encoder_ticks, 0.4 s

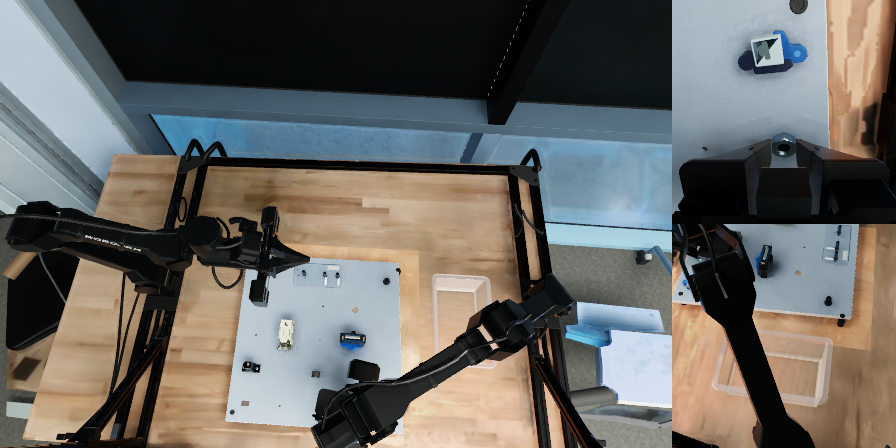R joints 34 139 122 -64 7 41, 433 262 48, 19 -2 -98, 14 99 0, 18. Camera 438 284 1039, 5 -41 -91, -100 -7 -2
2430,3632,3435,1317,2131,2516,18

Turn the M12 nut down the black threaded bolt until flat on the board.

2439,3672,3502,1261,2157,2721,0
